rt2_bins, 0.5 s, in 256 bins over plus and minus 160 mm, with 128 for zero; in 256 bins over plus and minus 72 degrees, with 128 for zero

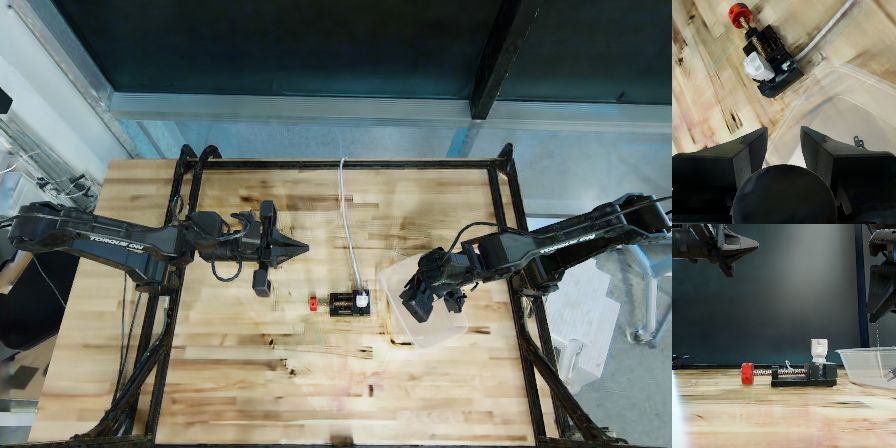R 321 47 125, 57 3 -82, -49 -78 -38, 27. Camera 469 304 1018, 1 -43 -90, -100 -1 -1

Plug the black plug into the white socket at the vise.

0 90 117 117 114 140 141 166
